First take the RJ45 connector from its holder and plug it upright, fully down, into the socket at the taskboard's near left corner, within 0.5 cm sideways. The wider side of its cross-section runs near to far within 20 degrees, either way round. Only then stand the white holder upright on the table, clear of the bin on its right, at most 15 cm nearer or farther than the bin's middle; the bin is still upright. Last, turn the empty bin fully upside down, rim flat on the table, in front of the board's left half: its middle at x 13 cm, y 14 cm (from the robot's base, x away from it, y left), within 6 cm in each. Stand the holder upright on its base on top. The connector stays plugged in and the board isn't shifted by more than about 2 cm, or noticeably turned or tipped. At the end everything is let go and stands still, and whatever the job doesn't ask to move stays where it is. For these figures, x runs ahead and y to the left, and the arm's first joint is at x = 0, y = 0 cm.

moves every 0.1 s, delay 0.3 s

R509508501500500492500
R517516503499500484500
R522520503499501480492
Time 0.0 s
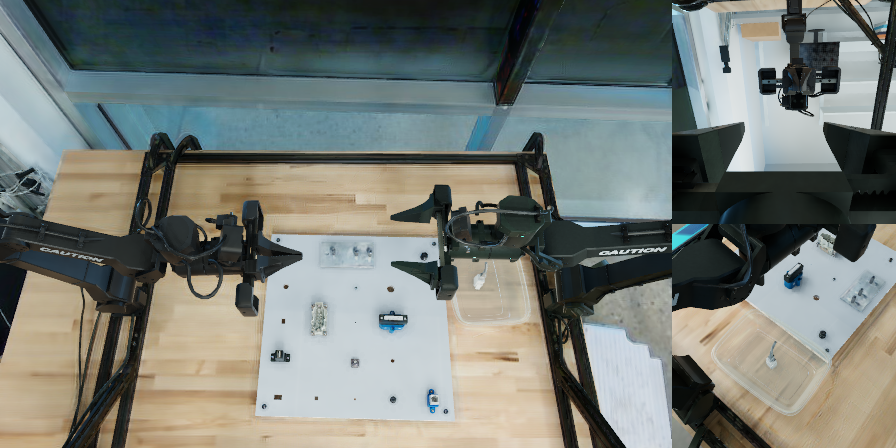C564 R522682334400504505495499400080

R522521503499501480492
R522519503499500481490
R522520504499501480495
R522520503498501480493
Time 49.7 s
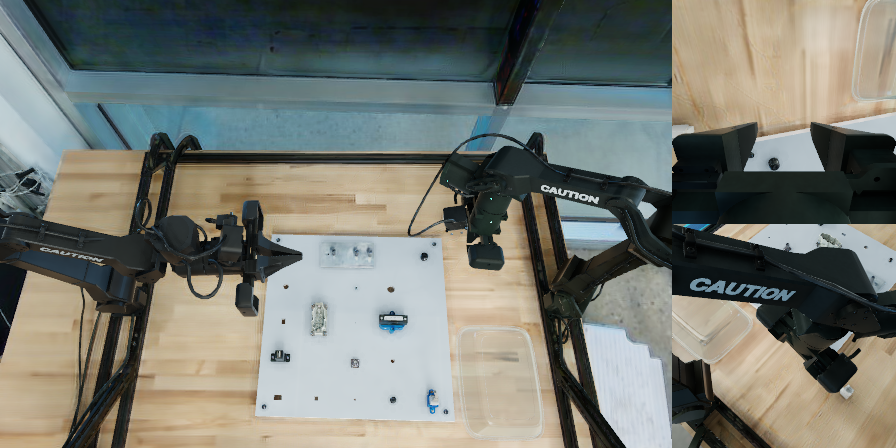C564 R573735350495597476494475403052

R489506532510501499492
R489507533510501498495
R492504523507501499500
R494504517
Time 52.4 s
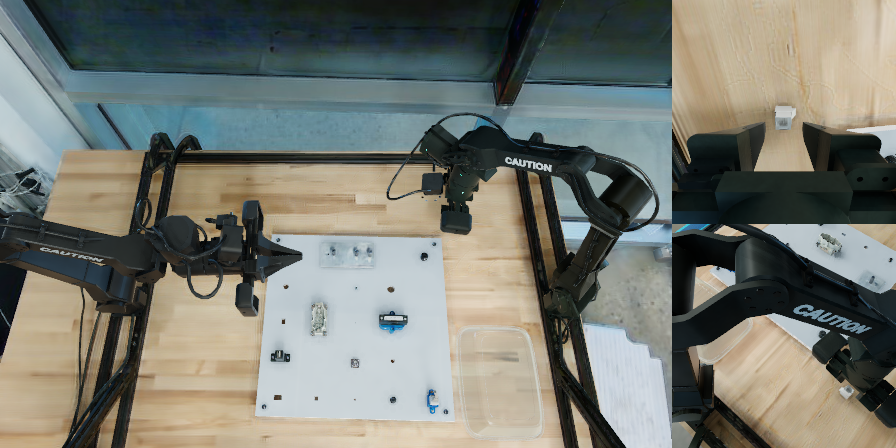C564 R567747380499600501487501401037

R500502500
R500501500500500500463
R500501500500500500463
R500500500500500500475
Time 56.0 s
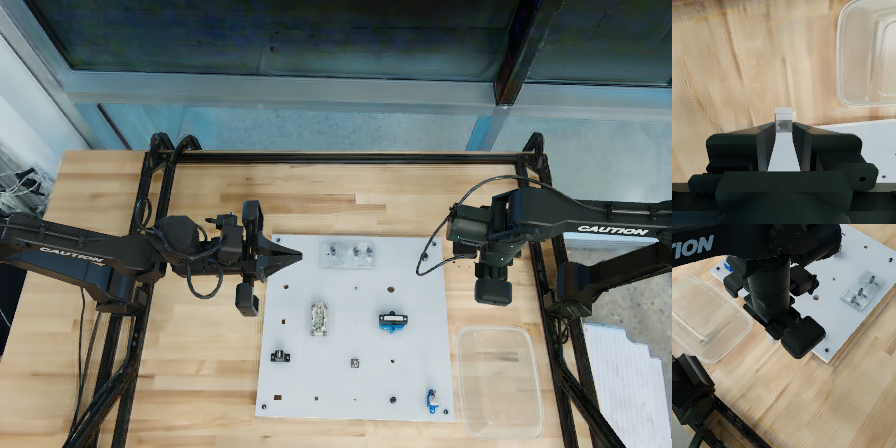C564 R575727337499600501487501401016

R507500463
R505500475
R505500475
R506500470
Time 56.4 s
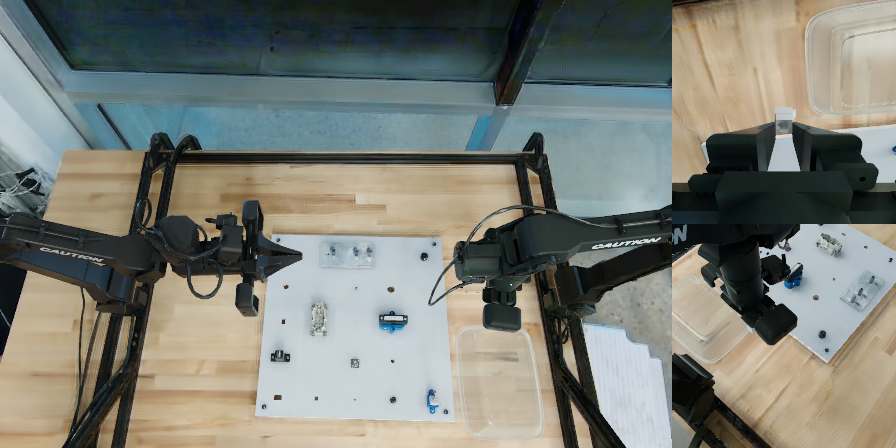C564 R577727323499600501488500401016

R507500463
R505500476
R505500475
R505500469
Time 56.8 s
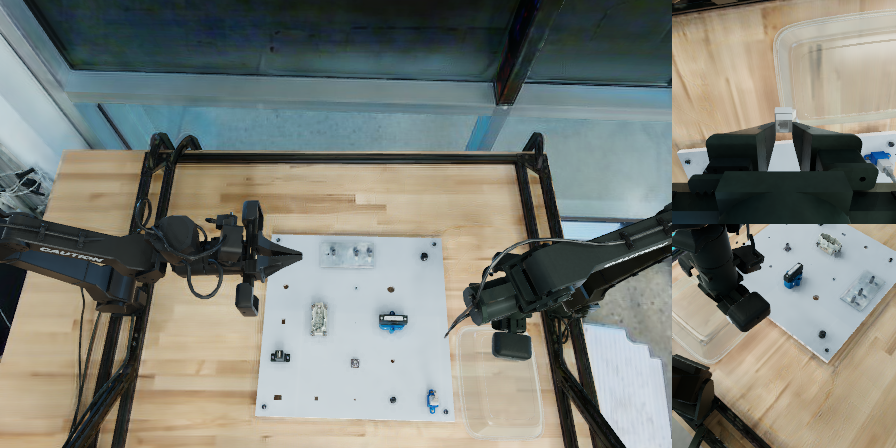C564 R579727311499600501487501401016

R507500463
R504499475
R504506476
R504513472499500500490
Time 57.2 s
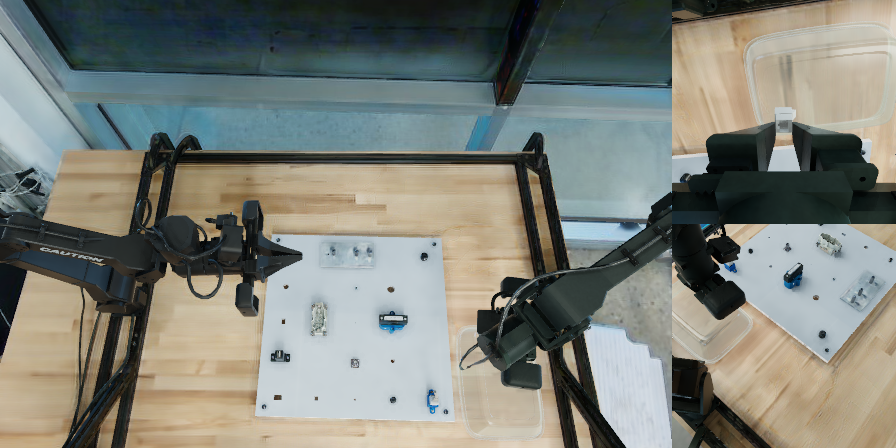C564 R581727300499600501487501401016

R504513476
R502510489
R500509498
R500507501
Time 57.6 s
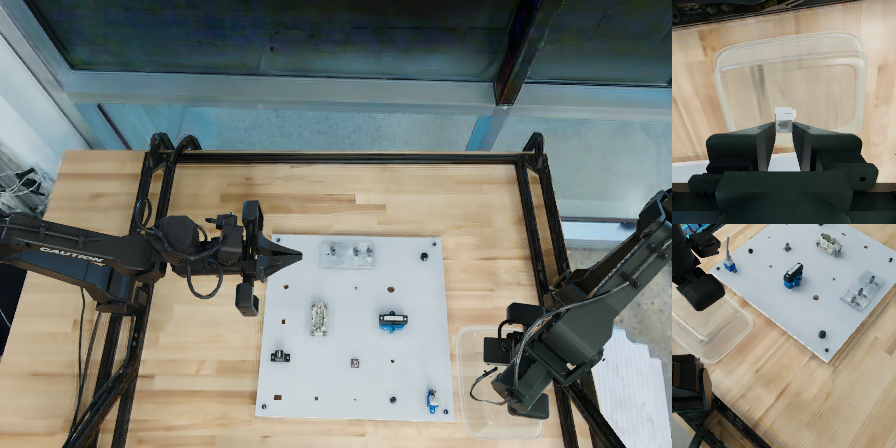C564 R583730289499600501487500401016

R500505500
R500503500
R500503501
R500502501500500500521
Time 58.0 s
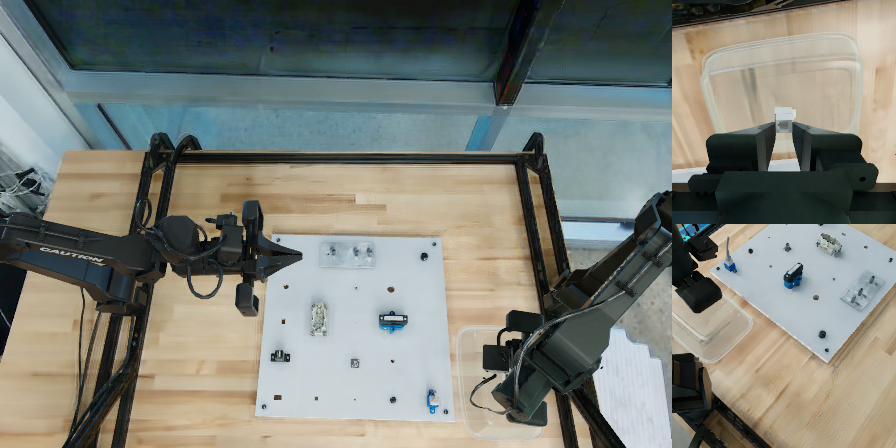C564 R583733288499600500487500401016

R501502501500500499521
R501502500500500499517
hold
hold
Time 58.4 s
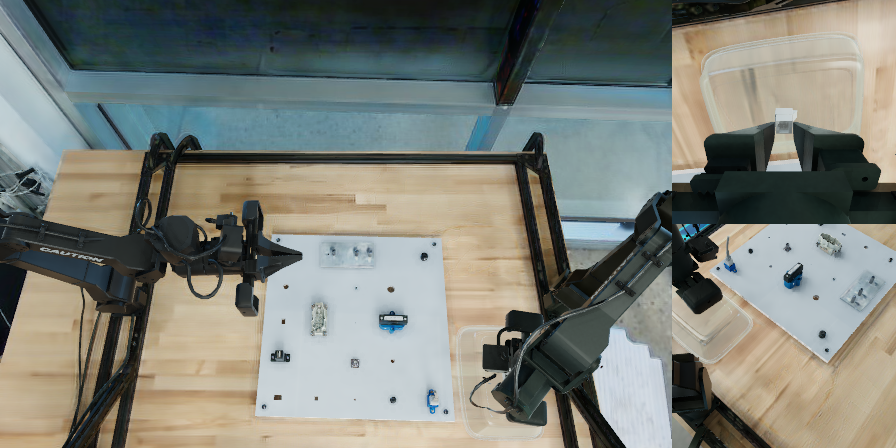C564 R583734288499600500487500401025

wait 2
R500489499
R500478499
R499470493
R499467488
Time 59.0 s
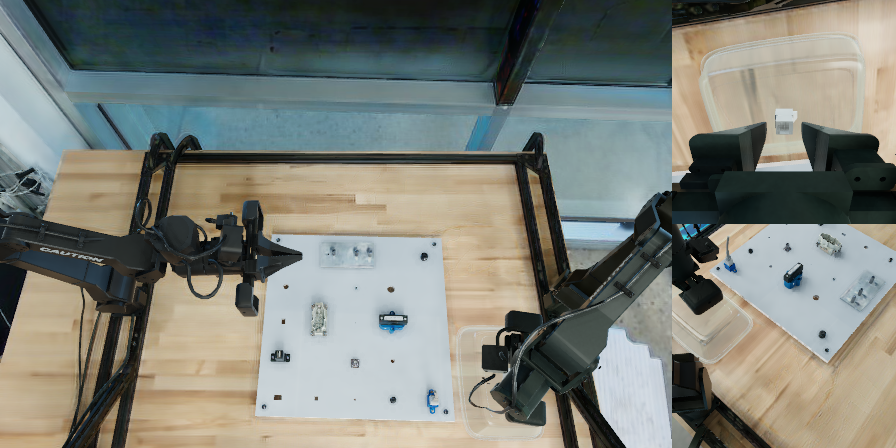C564 R583734288499600500487500401035

R497464481
R497464479
R498479486
R500494496
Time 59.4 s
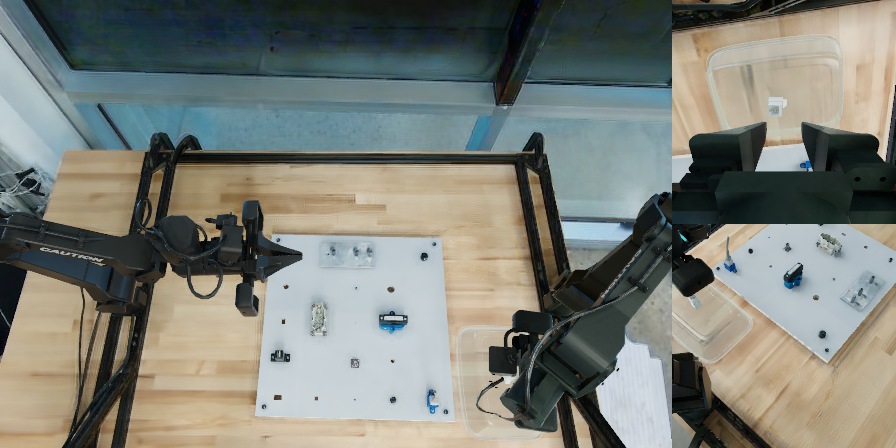C564 R582722284499600500487500401035

hold
hold
hold
hold
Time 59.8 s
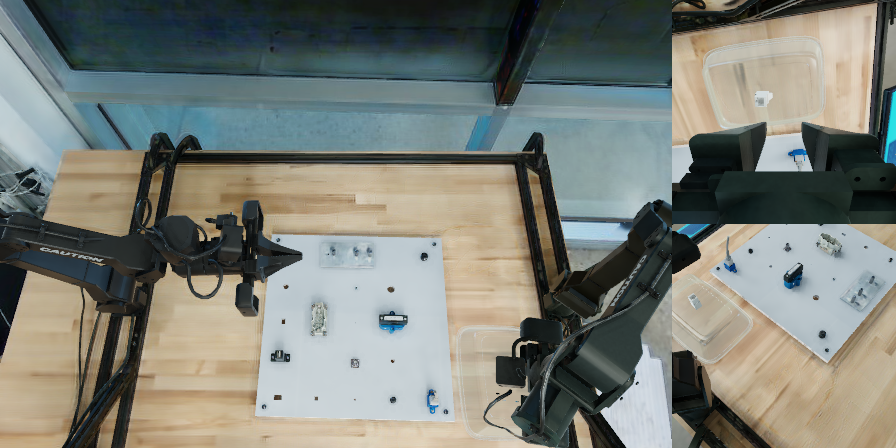C564 R582715280499600500487500401035

hold
hold
hold
hold
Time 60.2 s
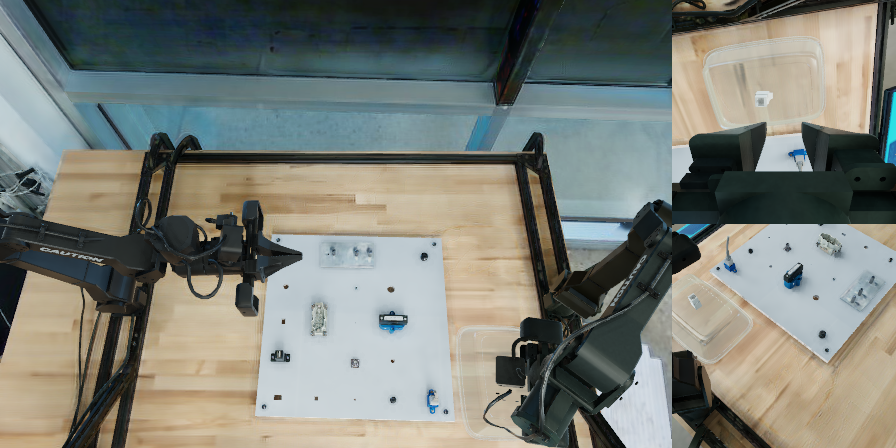C564 R582715280499600500487500401035

hold
hold
hold
hold
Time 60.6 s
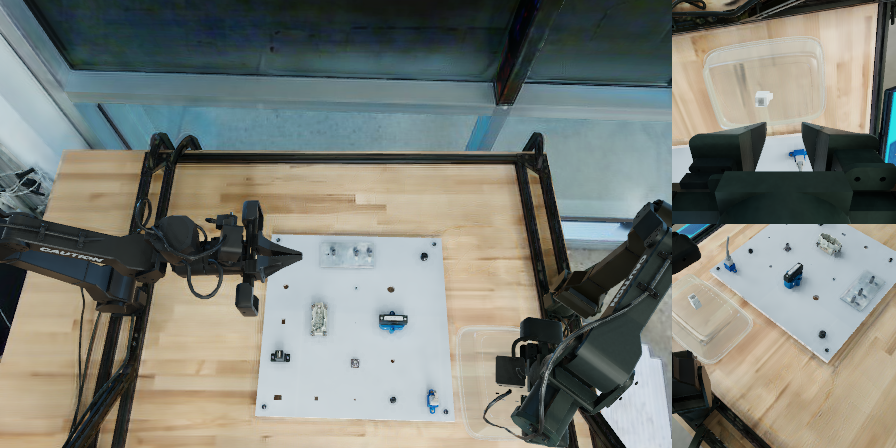C564 R582715280499600500487500401035

hold
hold
hold
hold
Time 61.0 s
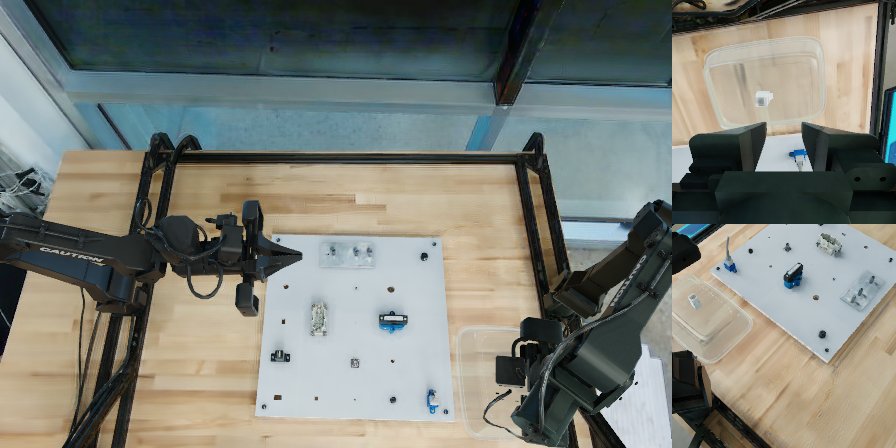C564 R582715280499600500487500401035

done
